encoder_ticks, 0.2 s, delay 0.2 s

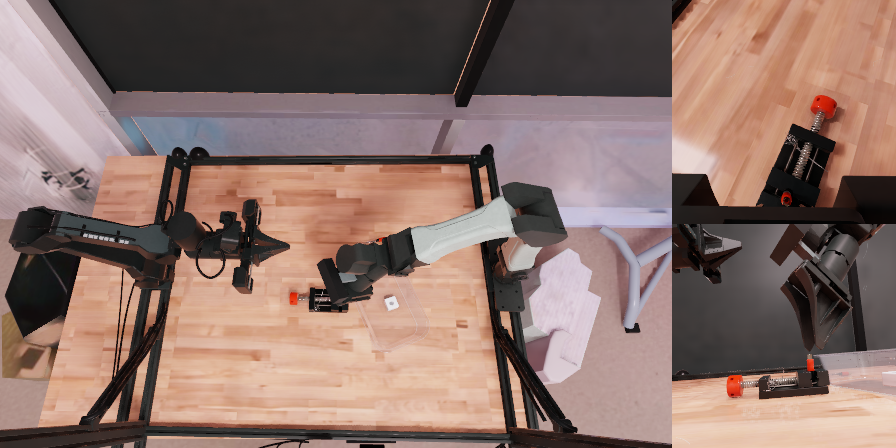R joints 7 102 64 -15 -10 -11, 413 73 76, 57 24 -79, 38 -92 -1, 30. Camera 443 323 1084, 0 -40 -92, -100 -1 1
2130,3212,2778,1881,1935,1917,30

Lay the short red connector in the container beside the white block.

2130,3256,2754,1977,1937,1923,28
